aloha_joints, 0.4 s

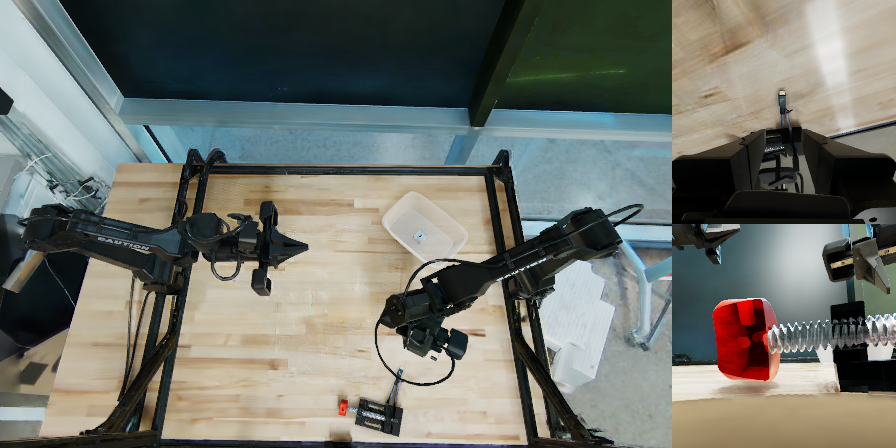R joints 18 92 58 -38 -20 -42, 302 161 99, 17 42 -89, -90 43 3, 32. Camera 470 299 1047, 1 -43 -90, -100 -1 -1
[0.318, 1.605, 1.019, -0.669, -0.351, -0.738, 0.40]

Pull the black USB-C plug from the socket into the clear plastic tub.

[0.319, 1.613, 1.028, -0.710, -0.303, -0.757, 0.40]
